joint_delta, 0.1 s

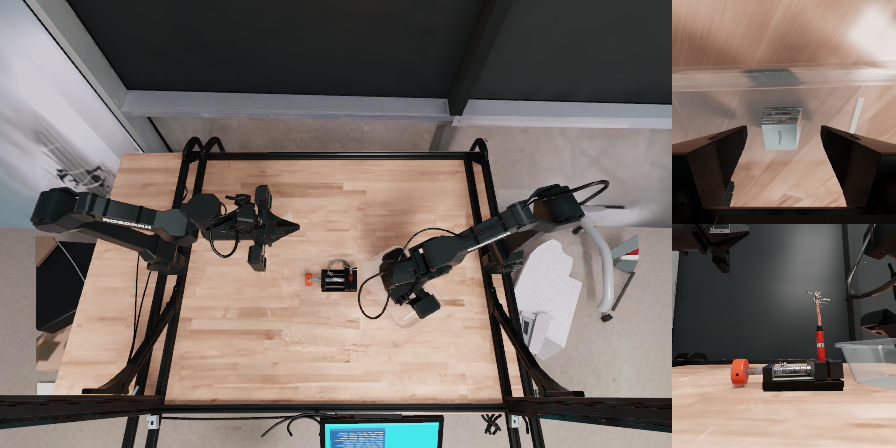R joints 15 90 46 -34 -3 -14, 271 83 23, 18 10 -98, -50 87 -1, 62. Camera 452 344 1028, 0 -42 -91, -100 -1 0

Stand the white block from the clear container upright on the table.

R502508500505501502458
